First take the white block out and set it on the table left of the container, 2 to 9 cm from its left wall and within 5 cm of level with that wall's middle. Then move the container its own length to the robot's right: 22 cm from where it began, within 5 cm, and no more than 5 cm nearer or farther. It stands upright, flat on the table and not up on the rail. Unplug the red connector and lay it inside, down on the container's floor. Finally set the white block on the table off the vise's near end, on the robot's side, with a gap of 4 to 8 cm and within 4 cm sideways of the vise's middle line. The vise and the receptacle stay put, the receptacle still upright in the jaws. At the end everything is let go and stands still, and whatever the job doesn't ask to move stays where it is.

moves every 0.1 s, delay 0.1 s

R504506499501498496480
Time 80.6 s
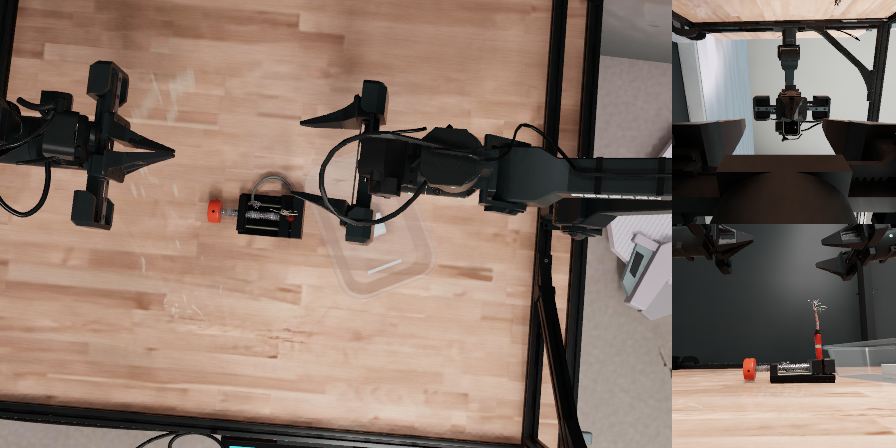C586 R486698286402513512488498401080

R508513497502496491480
R512518495502494487487
R514521494503492484500
R515523494503492483500
R516524494504492483500
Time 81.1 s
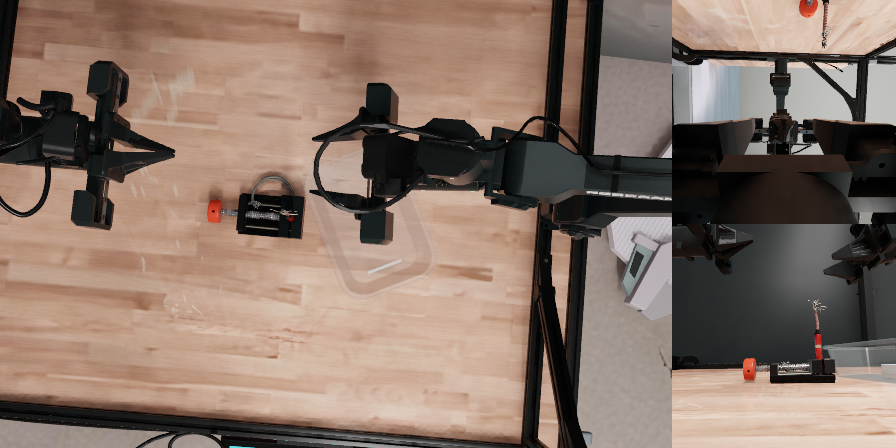C586 R492707285406534503497502400060

R516523493504492484500
R515523494503492484500
R515525494503492483500
R515526495503492483500
R515527495503492483500
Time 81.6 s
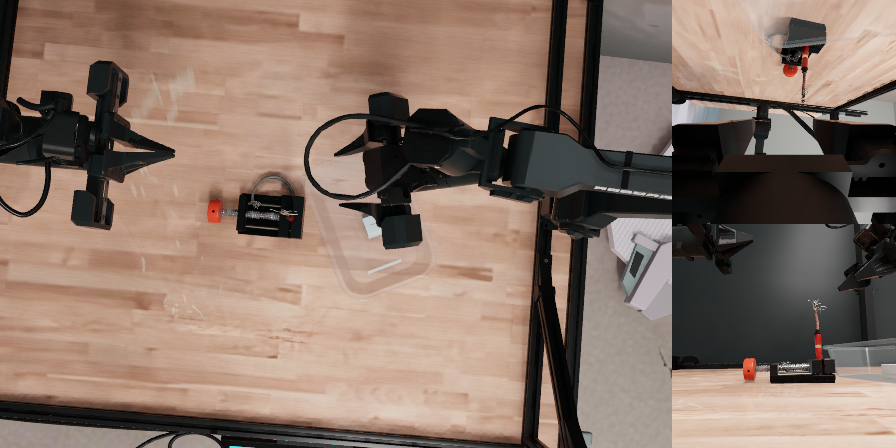C586 R501719281420559494512506401060

R514527495503491483500
R513530495503491483500
R513531495503492483500
R511529496503493485500
R509524497503494488500
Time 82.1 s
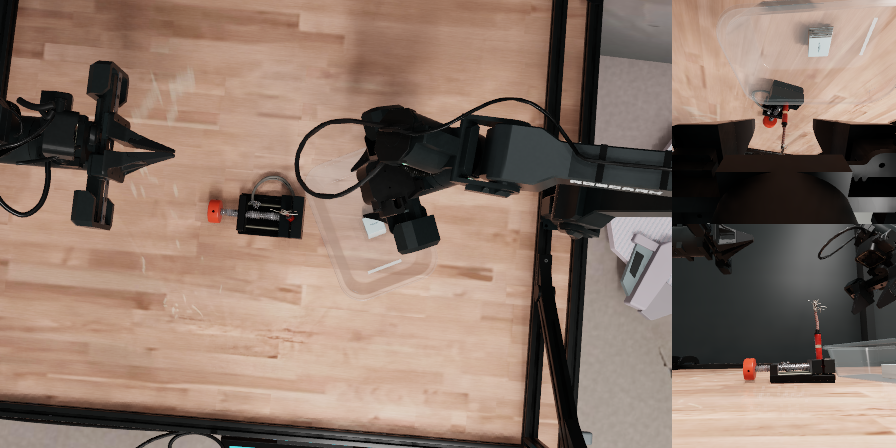C586 R507733279441580486528504404060

R507520498502495490500
R505513499501497493500
R503510499501497495500
R503511499501498495500
R503511498501498495500
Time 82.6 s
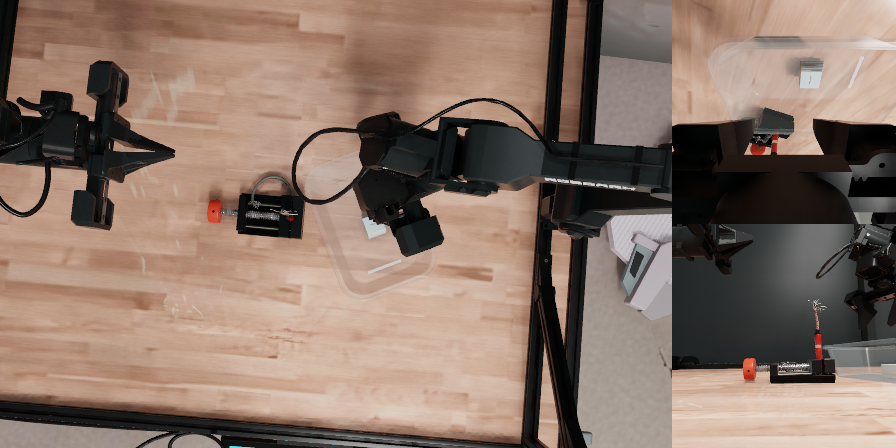C586 R510740278453587485534503406060

R502508499501498497500
R502507500501498497500
R502507499501498497500
R501506499500498497500
R501506500500499497500
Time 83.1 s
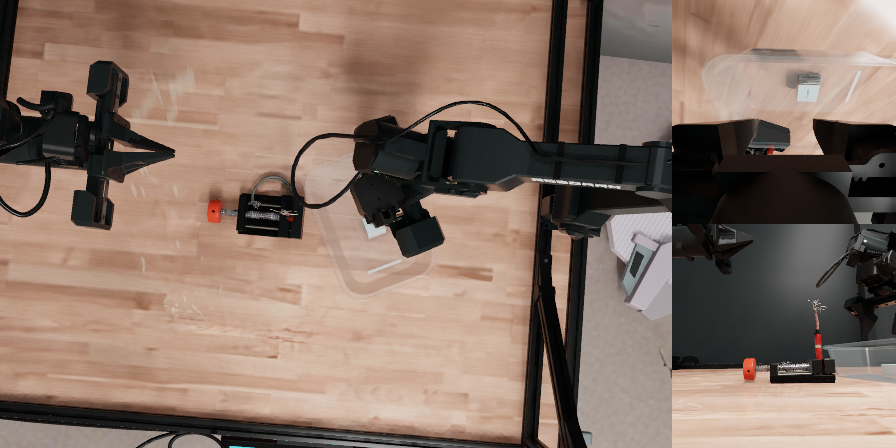C586 R511743278457589485537502407060

R501504500
R501502499
hold
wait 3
R503504495502499496500
R504506490504500492500
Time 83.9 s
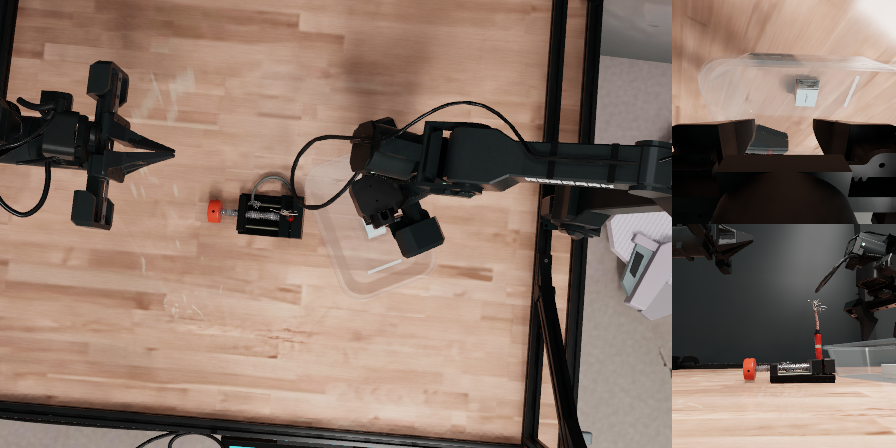C586 R512745276462591485538501408060

R505514484505500488500
R504519484505500488500
R503517486503500490500
R501515492502500495500
R499514496
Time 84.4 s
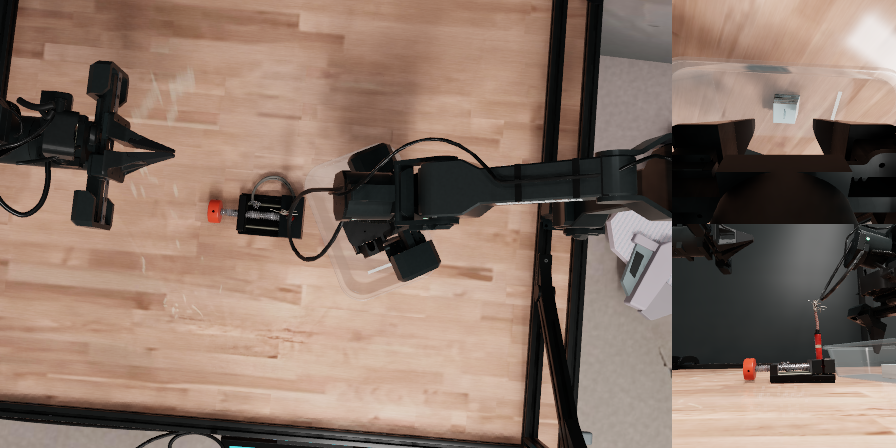C586 R513752271476597491538501408060

R498514499
R498510499
R499509499
R500507499500500499500
R500507499
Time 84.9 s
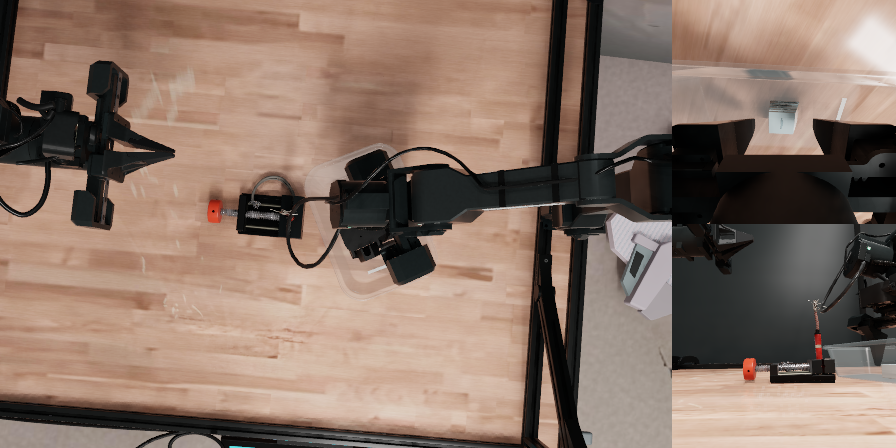C586 R513757270476597492539502408060

R499506499
R499506499
R499505500
R500504500
hold
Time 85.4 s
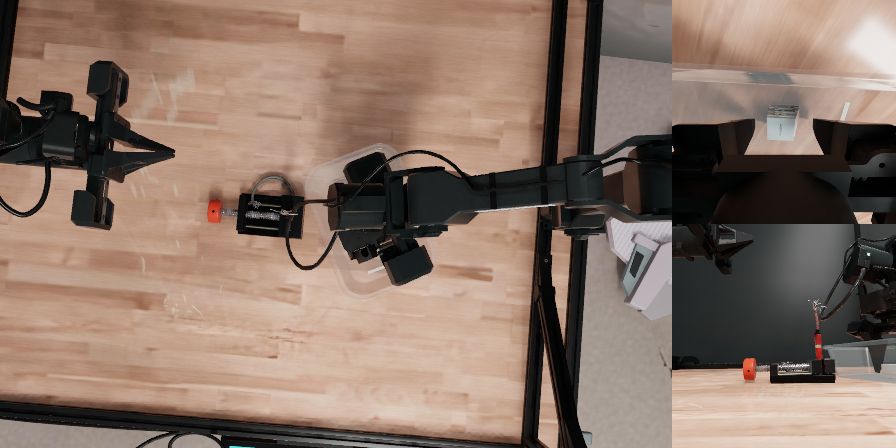C586 R512760270477597492539502408060

hold
hold
R500500500500501499460
R500500500500500499460
R500499500500500500460
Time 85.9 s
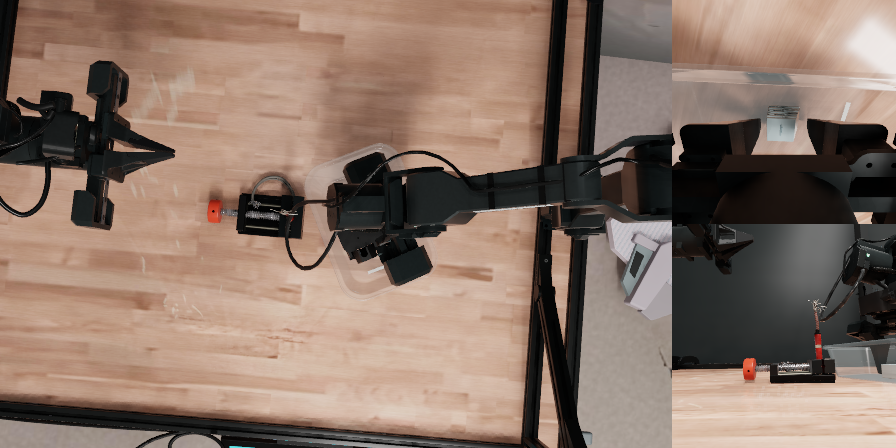C586 R512760270477597492538501408030

R500500500500500500470
R500500500500500500470
R501500499500500500470
R502486497
R502472495
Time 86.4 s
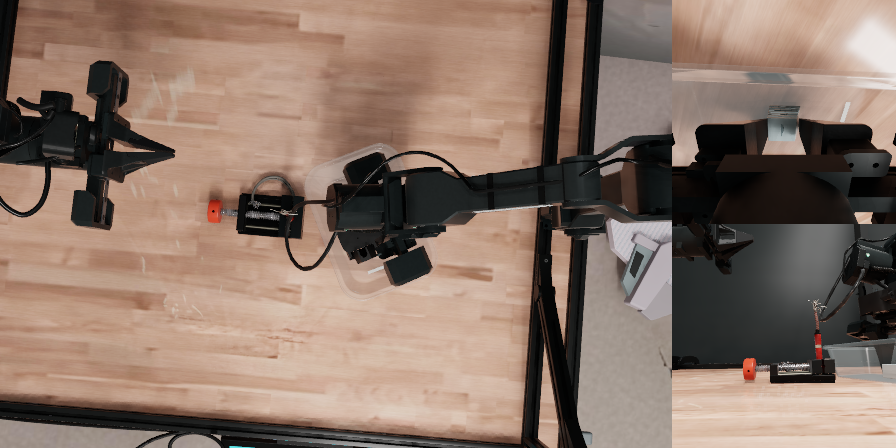C586 R512756269477597492538502408030

R502459486
R506454480499499501490
R507464472
R508477470
R507483469
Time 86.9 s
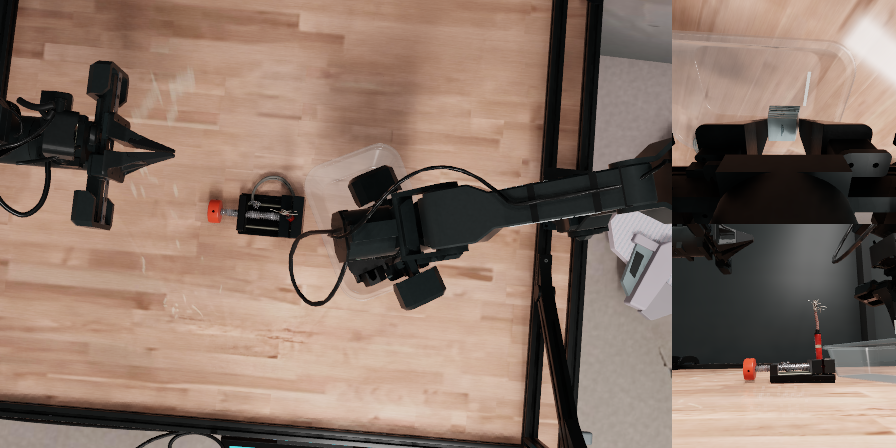C586 R514741259477597491539501408030

R507488468
R507494465499501500490
R508497465
R507503466
R507509466
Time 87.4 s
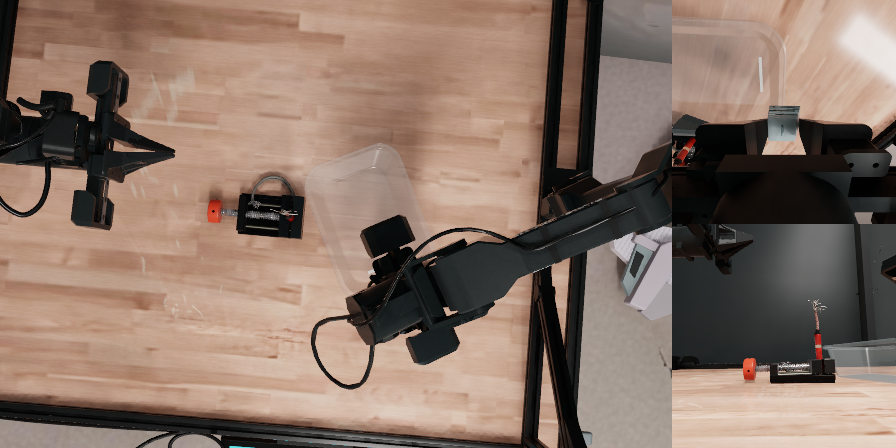C586 R518738242476597491538501408030

R507511468
R505520475
R503528483
R502529489
R502519492499500499490
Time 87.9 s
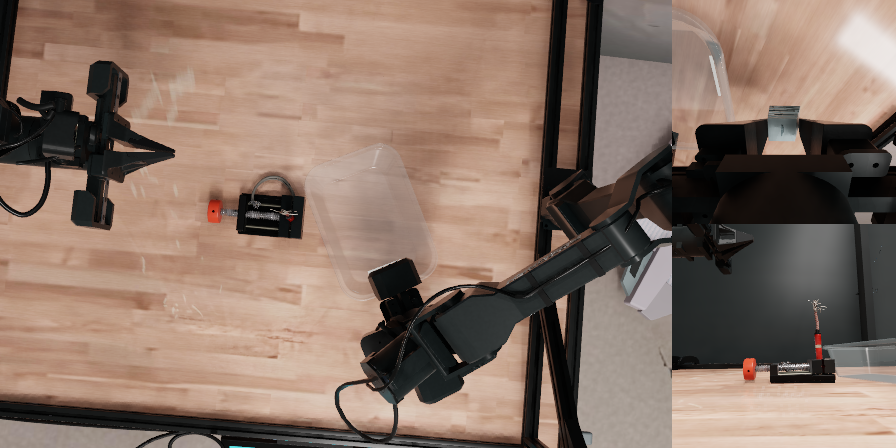C586 R520748231476597492538502408030

R501516496
R500515497
R501515498
R500512499
R501509499
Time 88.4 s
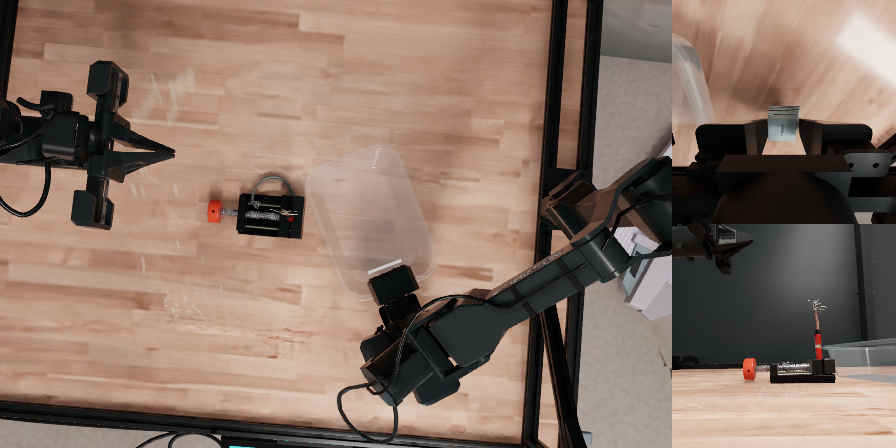C586 R520756229477597491538501408030

R500507499
R500506499
R500506500
R500506500
R501507499
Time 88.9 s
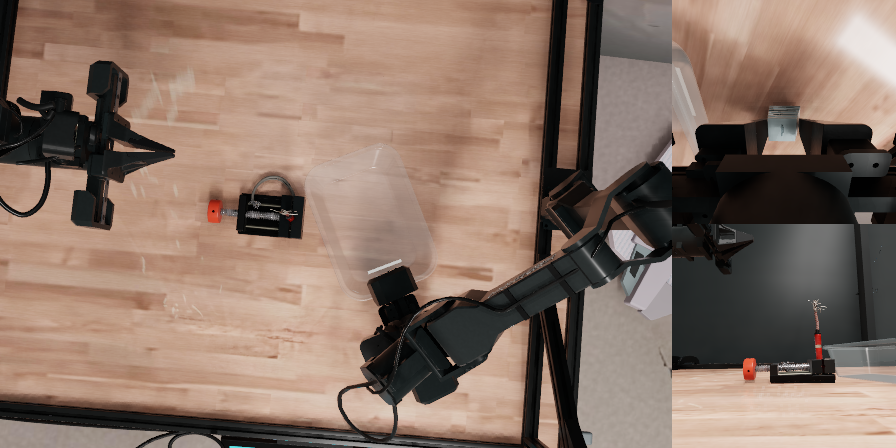C586 R520759229477597491538501408030

R500504499
hold
hold
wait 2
R500500500500500500522
R501500500500500500522
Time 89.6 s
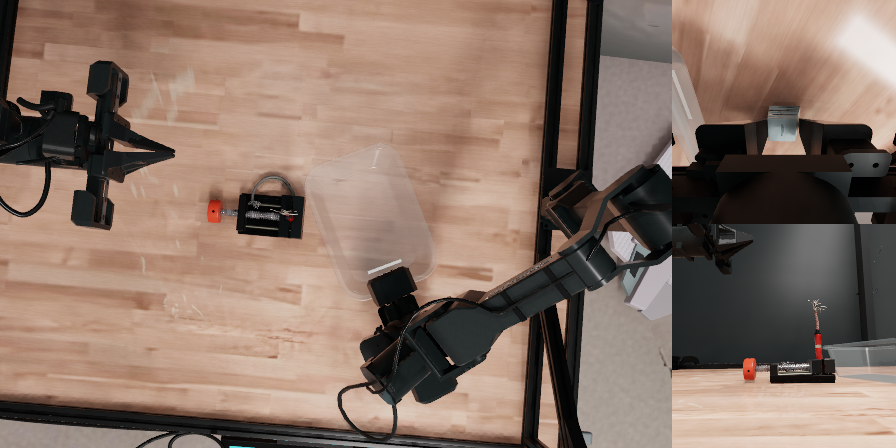C586 R520760229477597491538501407031

R500501500500501500519
R500500500
hold
hold
hold
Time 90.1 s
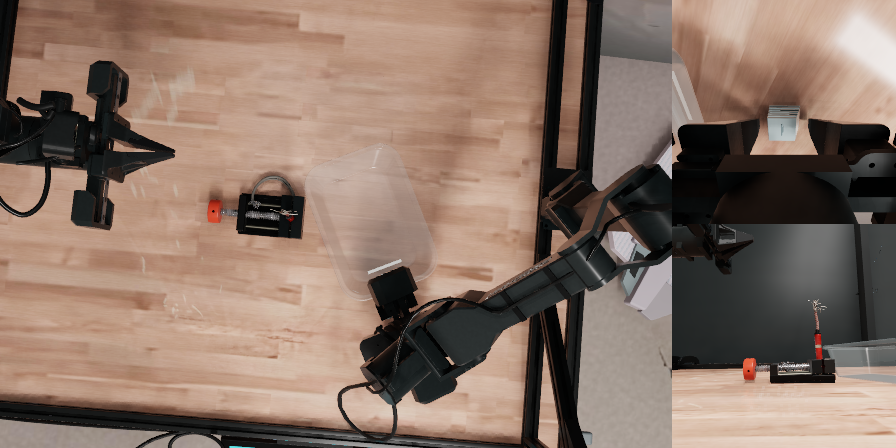C586 R520760229477597491537501407050

R501490501500499501500
R500481501499500503500
R499469505498500505500
R499462508497500506500
R500463514497500506500
R500468516497499506500
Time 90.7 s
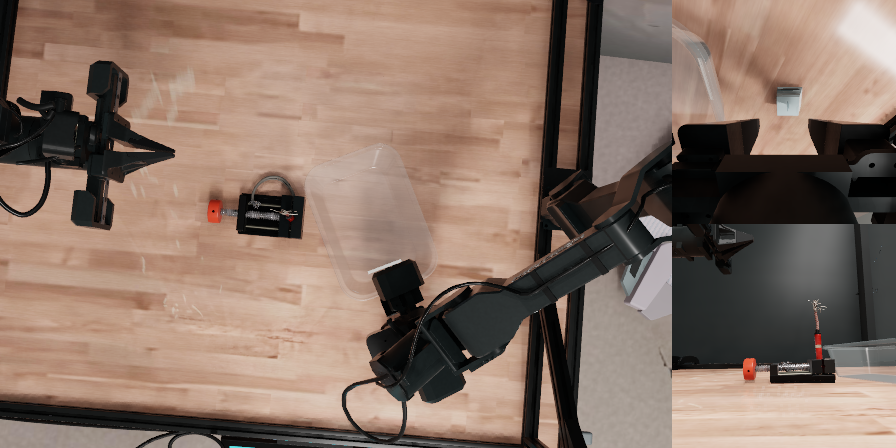C586 R520745232469594488537500407050

R500483511499500504500
R500495503
hold
hold
hold
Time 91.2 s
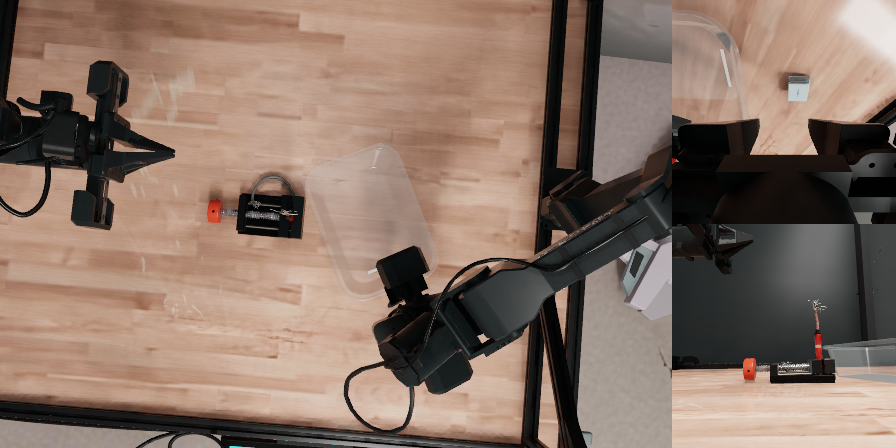C586 R520741235466593487538501407050

hold
R499500510499501501500
R498500520
R498506526499501502500
R497508524499501503500
R498510521
R498506514500501502500
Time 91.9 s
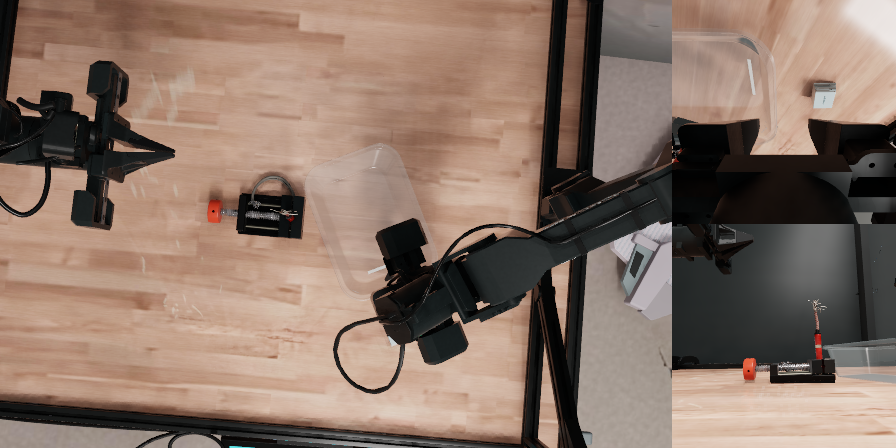C586 R519743246463592486535500406050

R500508506
R500510502
R500511501
R500509501
R500507500
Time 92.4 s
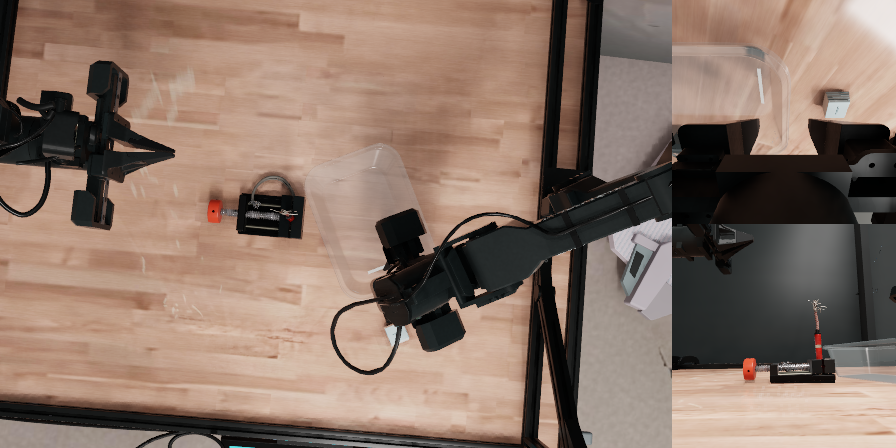C586 R519748247461591486535501406050

R500506500
R500506500
R500507501
R500506501
R500503500
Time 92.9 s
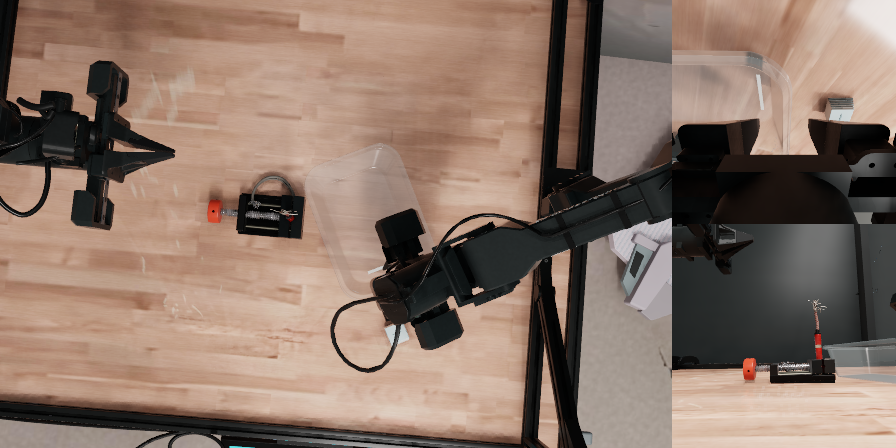C586 R519750248461591487534501406050

hold
hold
hold
R501501500499500500460
R500500500500500500460
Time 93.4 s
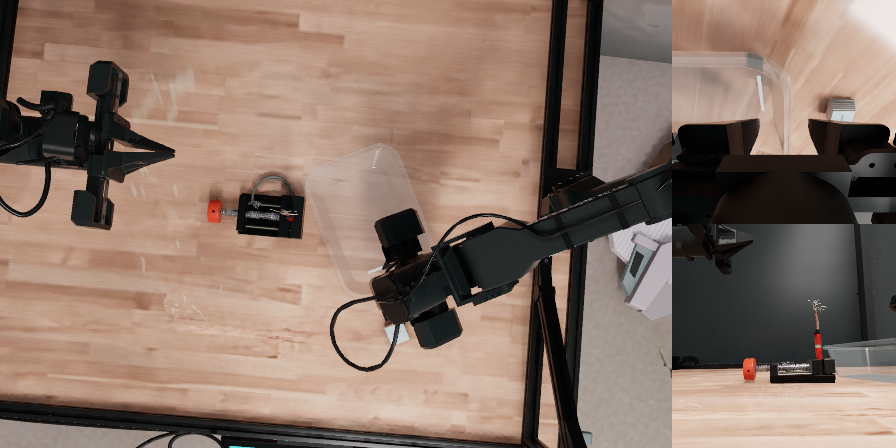C586 R519751248461591486535501406039

R501500500500500500461
R500500500500500500481
R500500500500500500488
R500500500500500500488
R500500500500500500488
R501501513
R502501526
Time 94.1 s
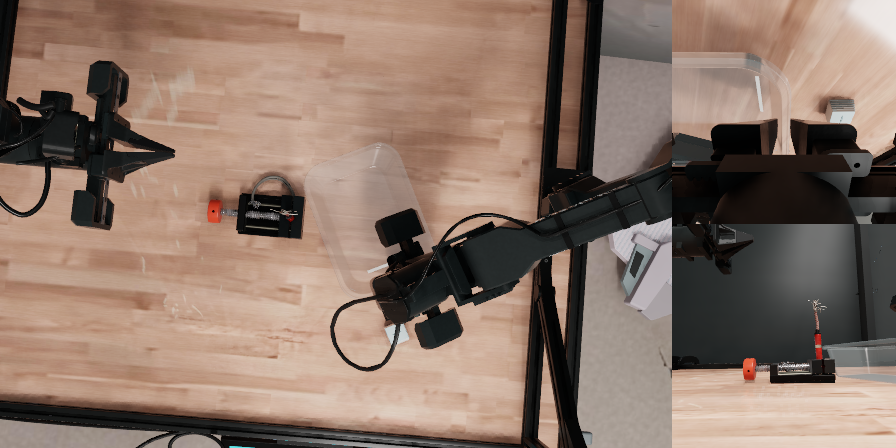C586 R519751251461591486534501406012

R503500535
R504500536501500499490
R504500533
R504501533
R504501534
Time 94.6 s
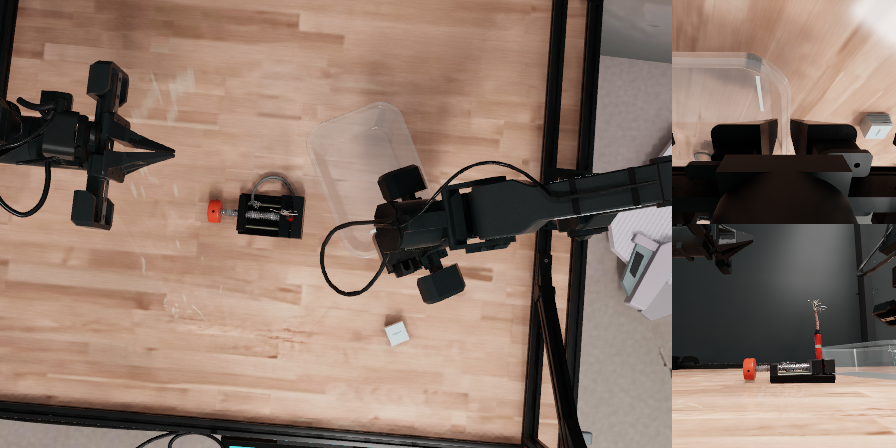C586 R520750266461591487534501406012

R504501533501500500490
R504500533
R504500535
R503501533
R503501533501500500490
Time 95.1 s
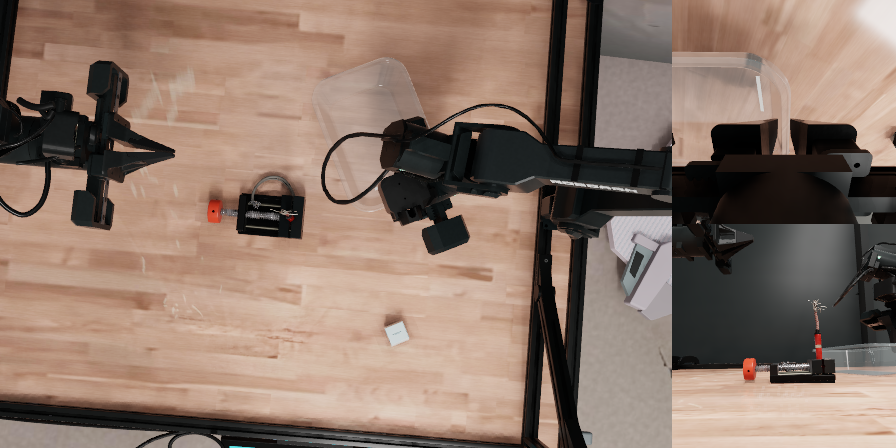C586 R522750283461591487535501406012

R503500532
R503501529
R503501520
R502501516
R501500514
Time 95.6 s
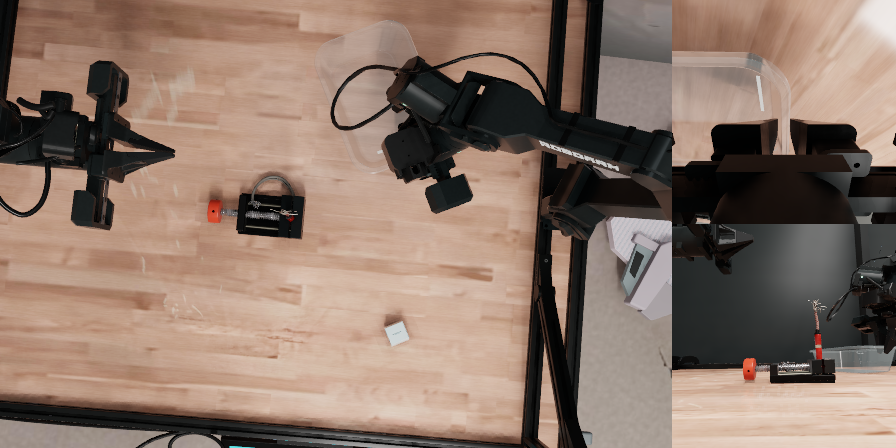C586 R523750295461591488535502406012

R502500513
R502501509
R501500507
R501501507
R501501506500500499490
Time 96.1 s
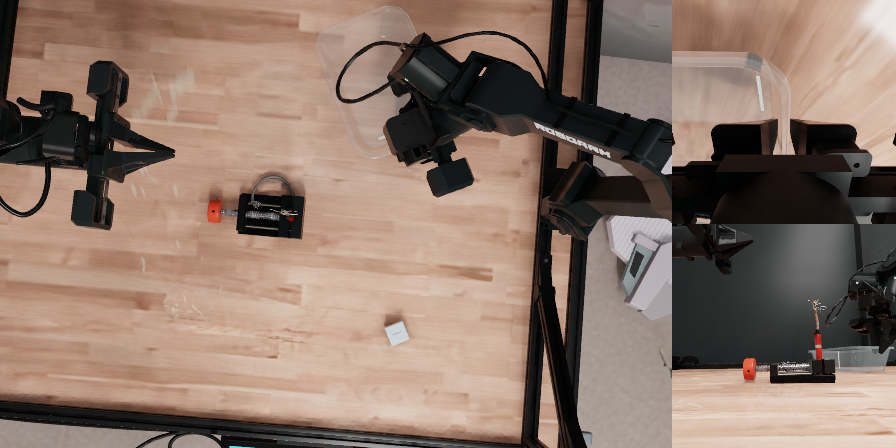C586 R524750300461591487535502406012

R501501506
R501501506
R501501505
R501500502
hold
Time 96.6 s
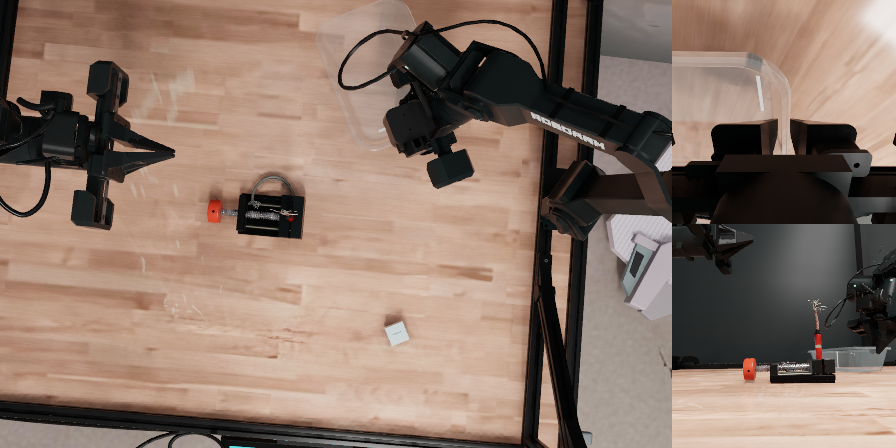C586 R524750303461591488535502406012

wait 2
R501501500500500500530
R500501500500500500530
R500501500500500499525
R499499500500500500506
hold
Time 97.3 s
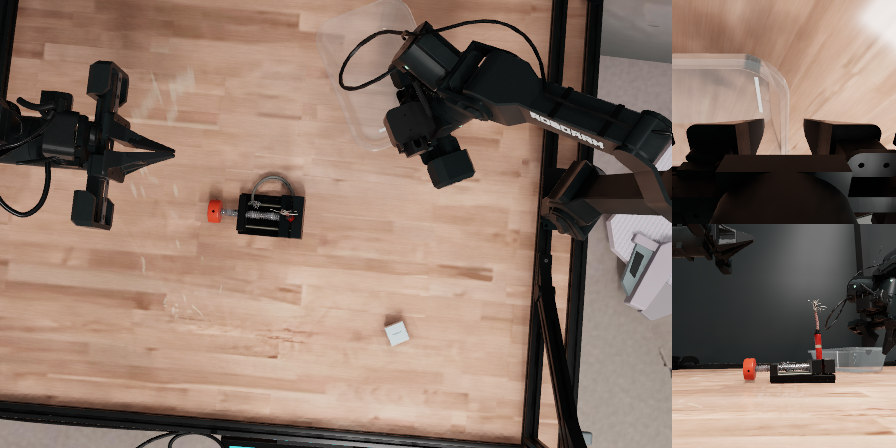C586 R524751302462592487535501406041

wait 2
R501487501499502505500
R502474502499503509500
R498469496497505514500
R492470489497506517500
R484481480496507518500
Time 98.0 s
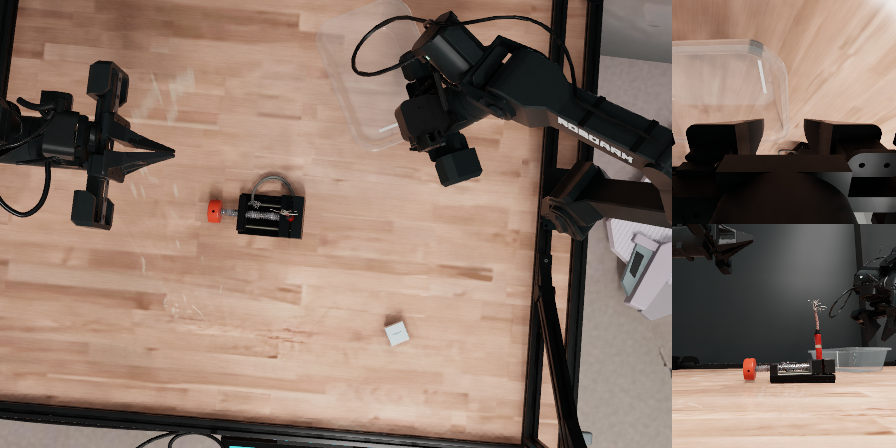C586 R523740301446583488528504404041

R478491474495507517500
R484497482497504510500
R484498483498504510500
R479497478498505514500
R484499481497504511500
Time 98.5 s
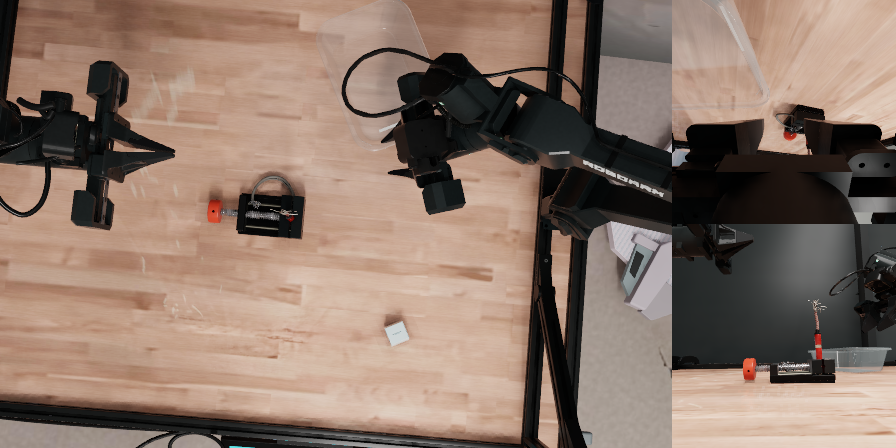C586 R513738290427568490518504402041

R483498481497504511500
R478498478497505513500
R483499481497504511500
R481500484497505510500
R475502481498505511500
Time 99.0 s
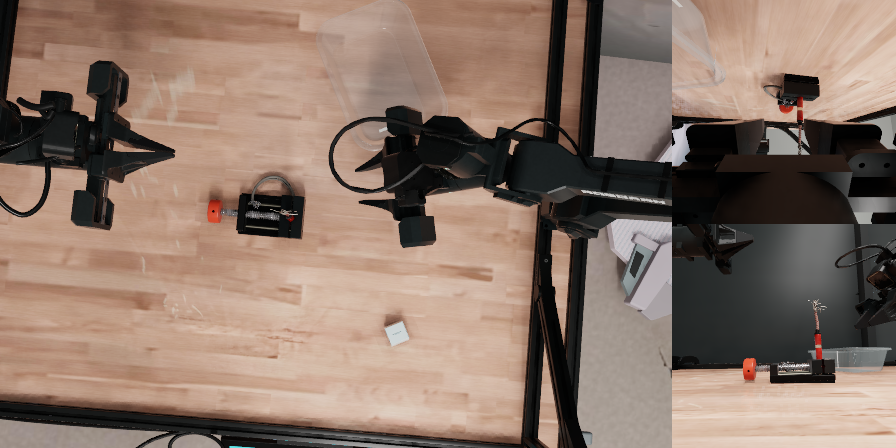C586 R505738281416554492511503401041

R476502481497505511500
R474505488498504509500
R471509490499502507500
R471507491498502506500
R479505494499502504500
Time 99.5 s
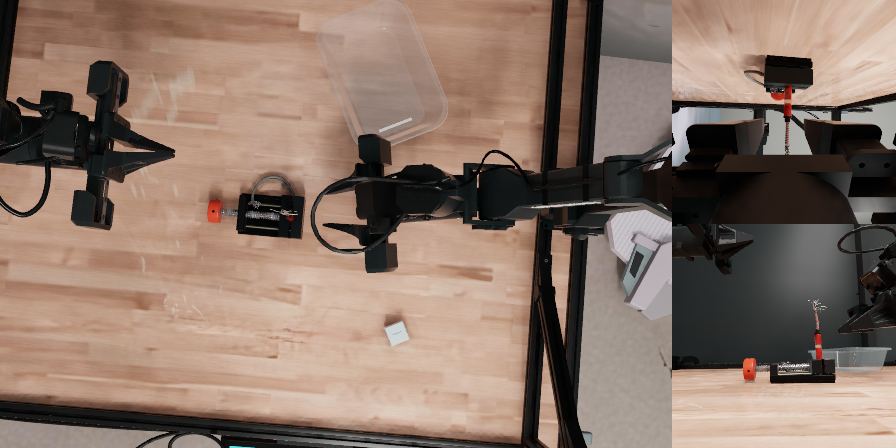C586 R491741274408540497504500400041

R483505497
R485506499
R486505499
R489505500
R491503500
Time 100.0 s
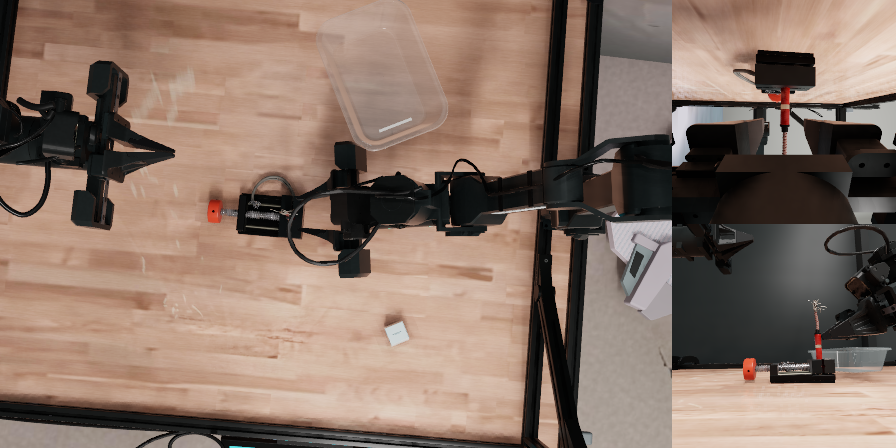C586 R483743273408539498503500400041

R493502499
R494502499500500501500
R494502499
R494502500
R494502500
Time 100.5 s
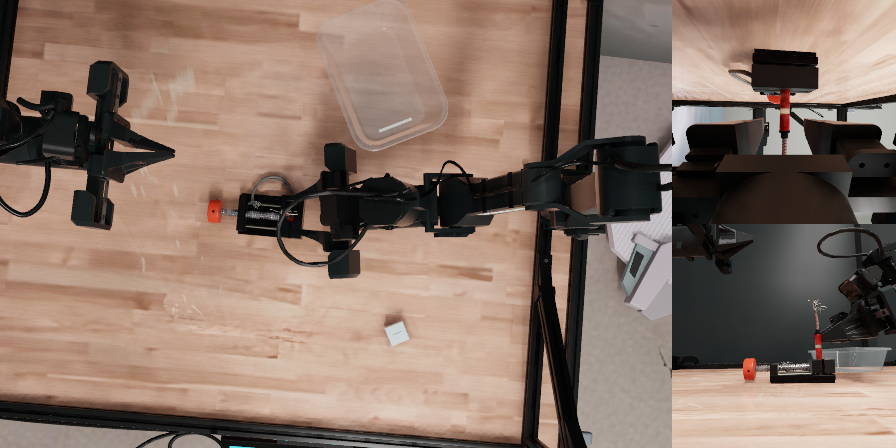C586 R480745273408538498503500400041

R496501500
hold
hold
hold
hold
R500500500500500500460
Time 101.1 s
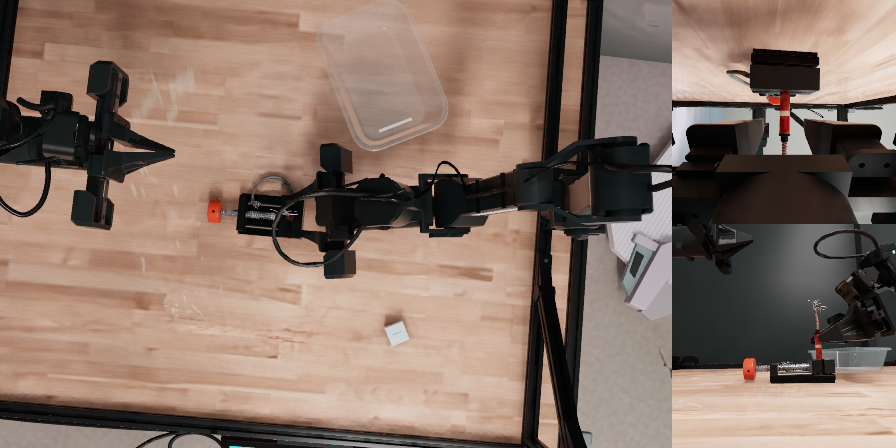C586 R479745273408538498502500400041

R500500499500500500460
R500500499500500500472
R500500500500500500490
R500500500500500500490
R500500500500500500490
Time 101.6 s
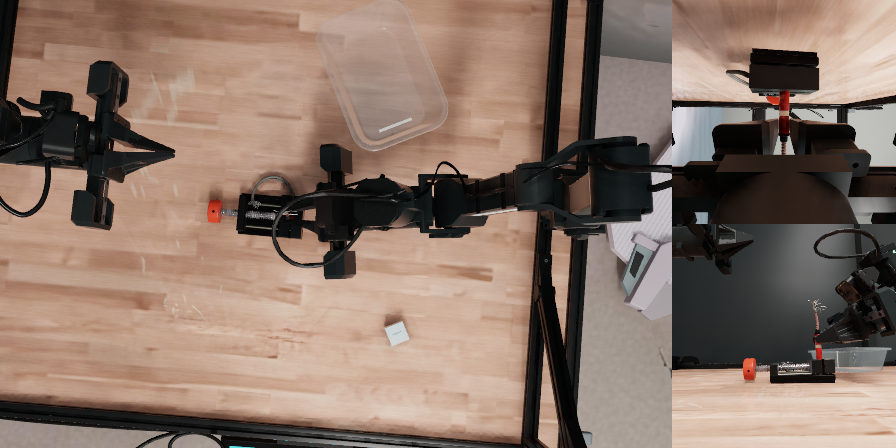C586 R479745273408538498502500400011

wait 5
R502500503
R503500506
R502494505
R502488504
R501475503
R501463503
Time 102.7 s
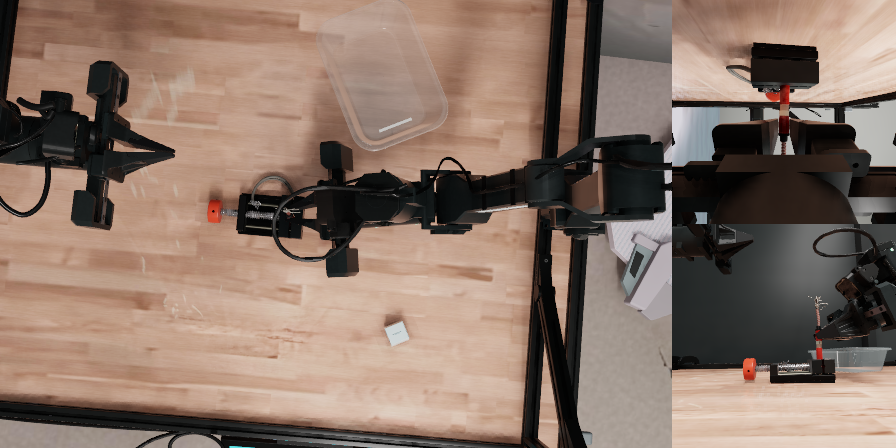C586 R480741273408539496504499400011

R500473502
R500492500
hold
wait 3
R506498507499501495490
R511495514498503490490
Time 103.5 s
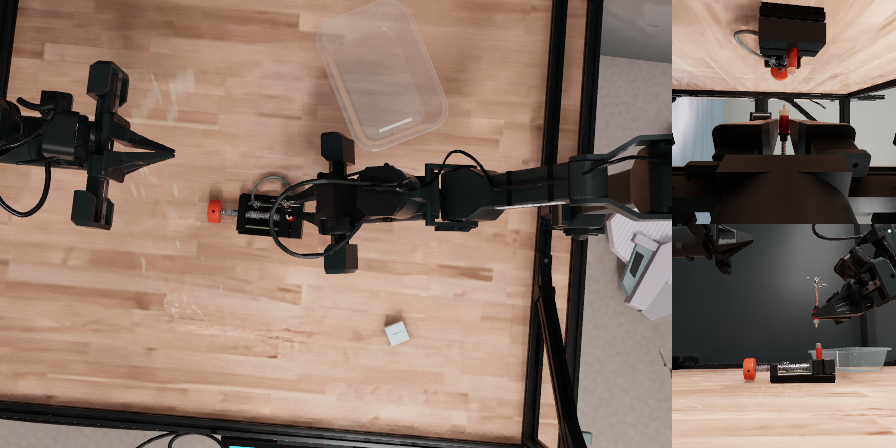C586 R480733276408540498501500400011

R516493522498504485490
R520493525497505482490
R522495527497505481490
R523498528497505481490
R523500528497505482490
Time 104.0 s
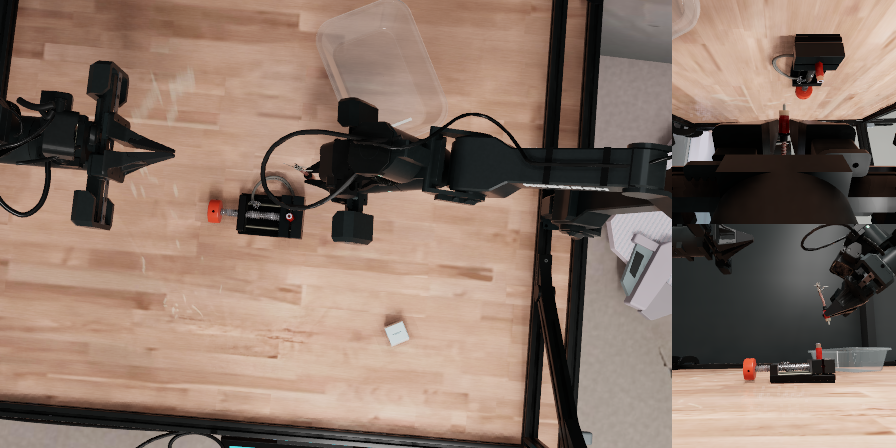C586 R490731288425566503492495400011

R523502529497505482490
R523503529497505481490
R523503529497505481490
R523504528497505481490
R523504529497505481490
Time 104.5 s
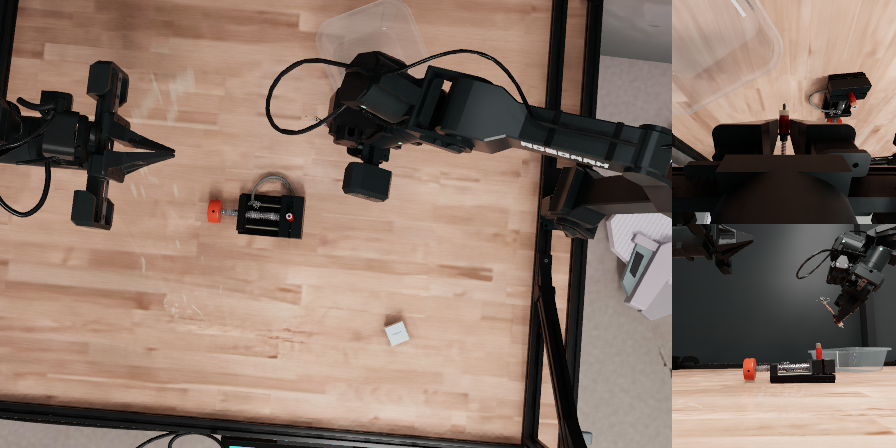C586 R502732303450586504481494402011

R523503529497505481490
R524504528497505481490
R523506528498506481490
R523507528497505481490
R522513527497505481490
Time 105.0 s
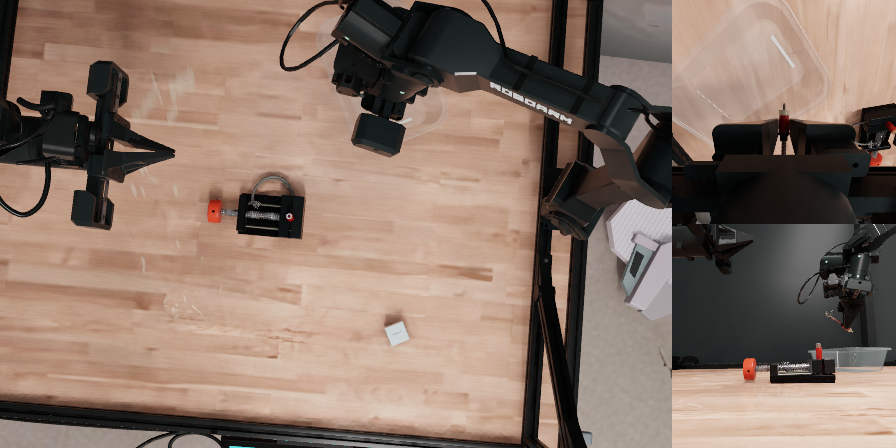C586 R514735317481598502471497404011

R520519524497505481490
R513529515498504484490
R507533510499503488490
R504532506499503491490
R502521503499502494490
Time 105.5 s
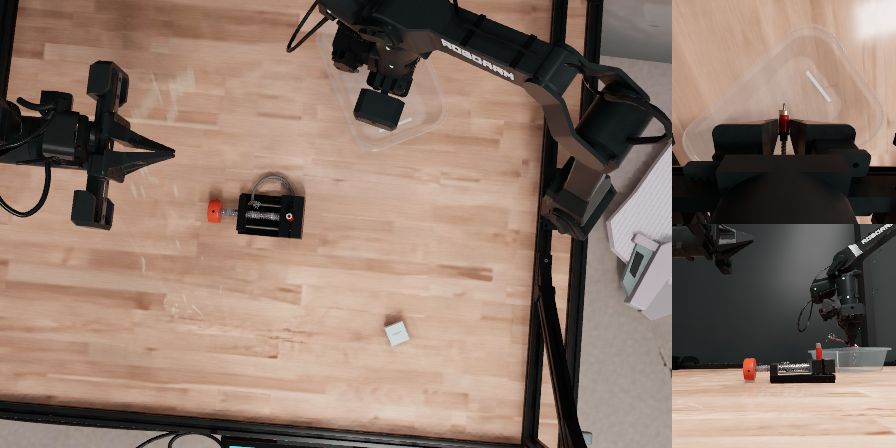C586 R520749324506600498465501406011

R501516501
R501516501
R500516501
R500513500
R500510500
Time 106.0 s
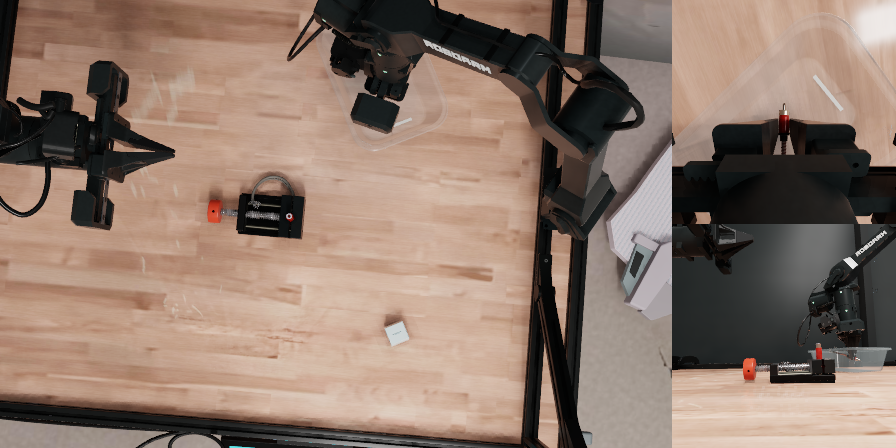C586 R520755324508600498464501407011

R500508499
R500507500
R500507500
R499506500
R500506500
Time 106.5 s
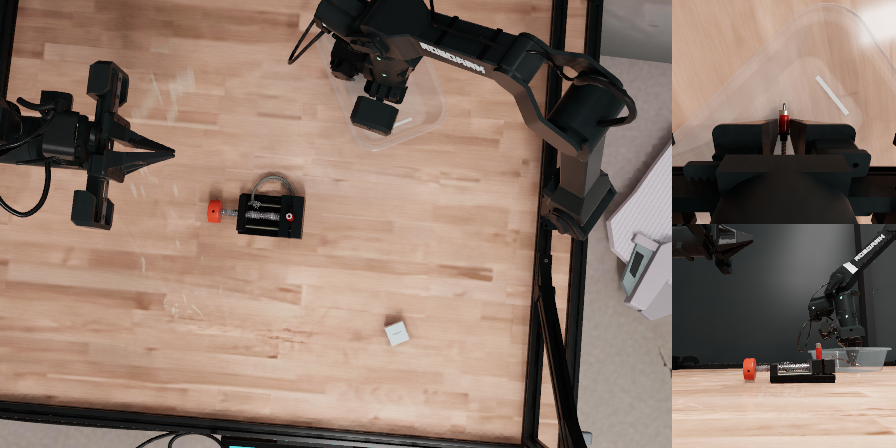C586 R520759324508600498464501407011

R501505500
R500503499
hold
hold
hold
R501500500500500500531
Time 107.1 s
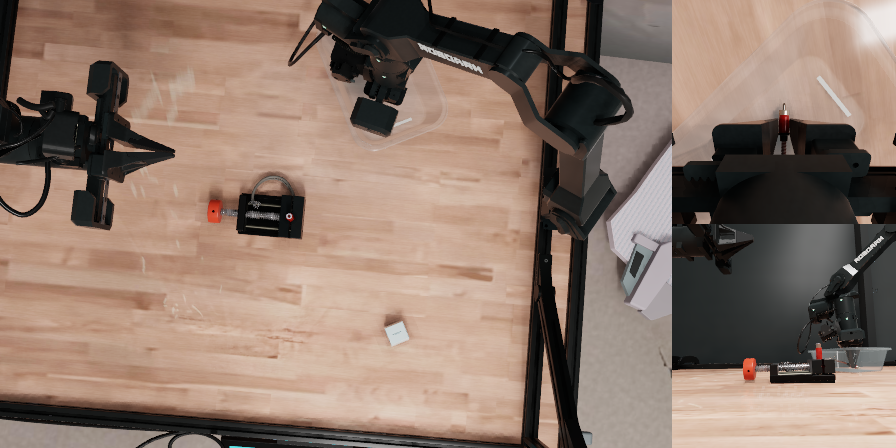C586 R520760324508600498464501407011

R501500500500500500531
R500500500500500500525
R500500500500500500506
hold
hold
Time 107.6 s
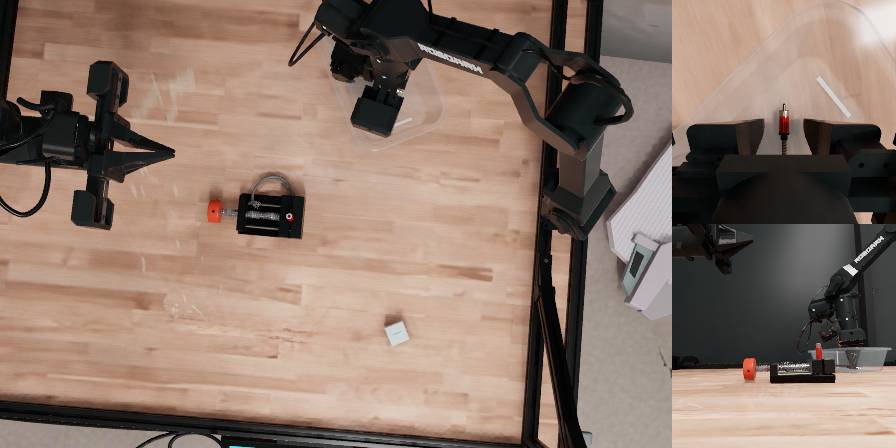C586 R521760324508600498464501407040

hold
R500485500
R500471500
R500455496500499502500
R501449490500498503500
R500460480500495506500
R501476471500493508500
